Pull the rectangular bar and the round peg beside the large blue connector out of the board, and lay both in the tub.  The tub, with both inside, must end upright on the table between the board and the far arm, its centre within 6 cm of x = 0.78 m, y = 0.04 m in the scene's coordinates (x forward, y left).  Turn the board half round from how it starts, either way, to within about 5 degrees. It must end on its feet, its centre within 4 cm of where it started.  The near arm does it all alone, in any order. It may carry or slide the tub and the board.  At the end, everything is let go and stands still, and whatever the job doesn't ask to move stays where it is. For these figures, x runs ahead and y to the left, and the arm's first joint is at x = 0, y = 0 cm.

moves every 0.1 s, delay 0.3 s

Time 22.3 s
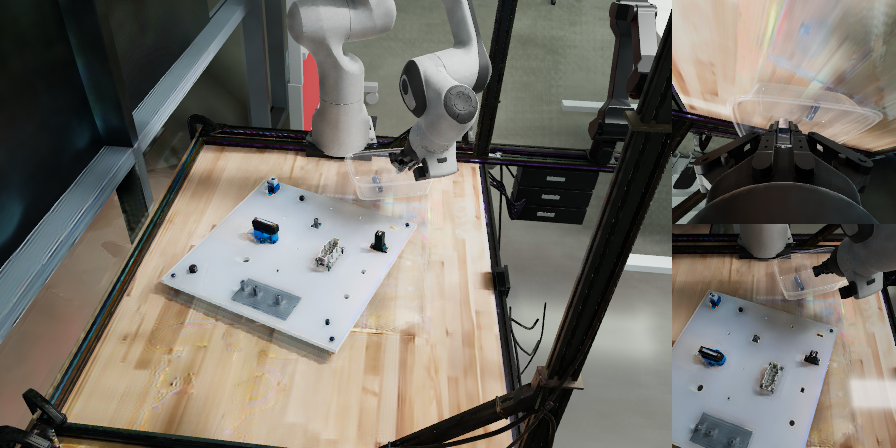C540 R544699541481579558405500469016e520550562

R502504499497501499521
R502504499497501499511
R502504500
R501503502
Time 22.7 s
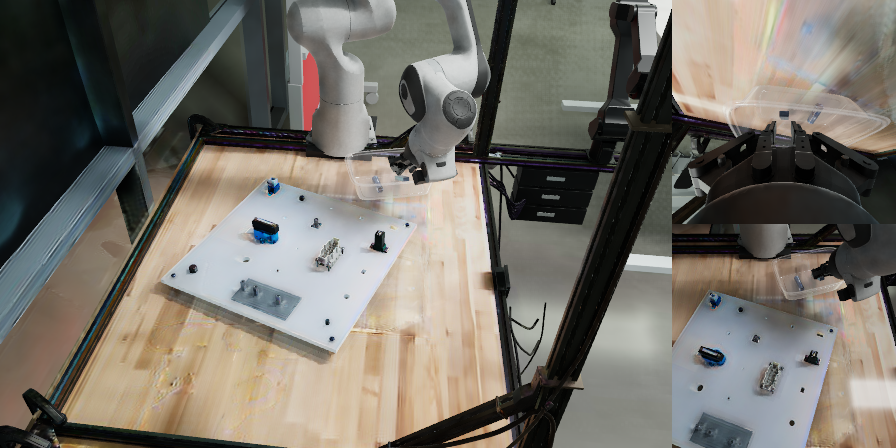C540 R544701542481579558405500469030e520551560

R500502503
R500501503
R500500502
hold
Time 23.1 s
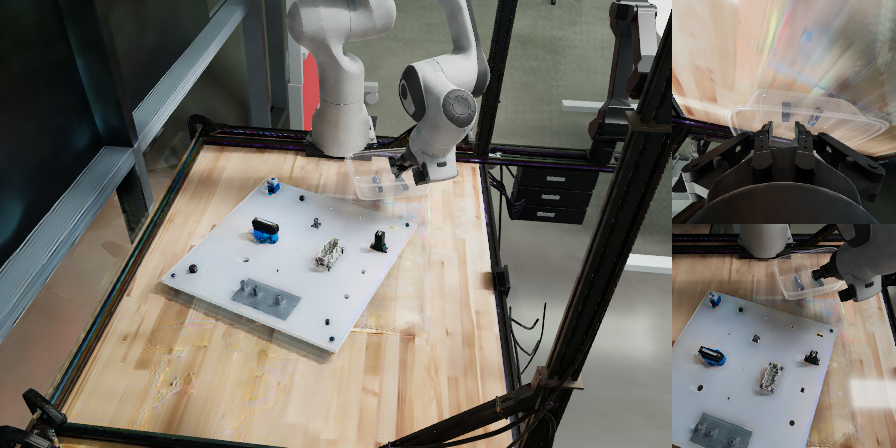C540 R544702541482581556405500469036e520551560

hold
hold
R500492497497504502500
R501486494495507503500
